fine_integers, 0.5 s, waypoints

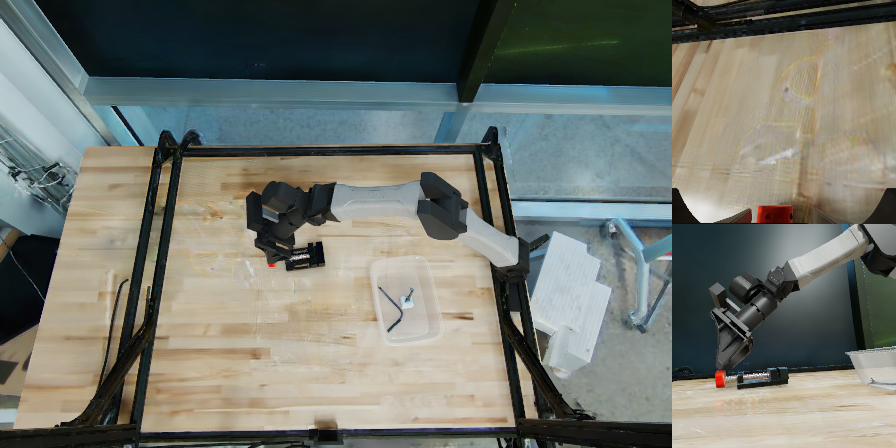R 600 -48 44, 69 27 -68, 14 -96 -24, 53. Camera 445 322 1072, -1 -40 -92, -100 1 0
59987,-4766,4448,-26495,-522,-10905,5275

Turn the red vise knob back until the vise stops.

59700,-4500,3745,-22544,1850,-8732,4301
